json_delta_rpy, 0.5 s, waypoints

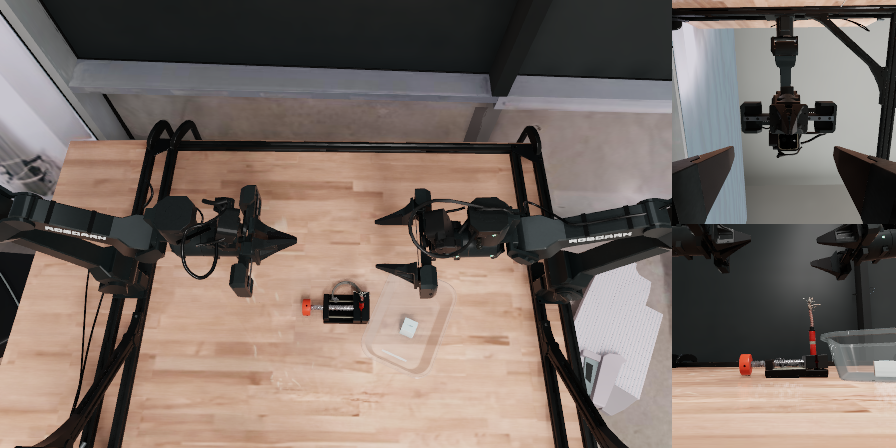R 386 -1 255, 99 0 -12, 0 100 1, 80. Camera 458 333 1035, 1 -43 -90, -100 -2 0

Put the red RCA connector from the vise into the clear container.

{"arm": {"position": {"x": -5.5, "y": 30.9, "z": -66.2}, "rotation": {"roll": -0.7, "pitch": 15.5, "yaw": 3.4}, "grip": 0.62}}
